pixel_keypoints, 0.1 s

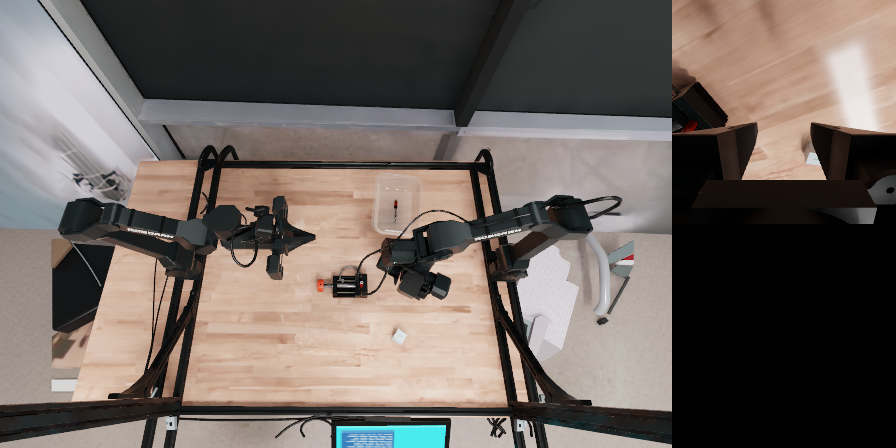R 187 166 976, -17 61 78, 89 43 -15, 44. Camera 1042, 1 -42 -91

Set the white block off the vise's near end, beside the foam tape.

R587572494558599490581619486
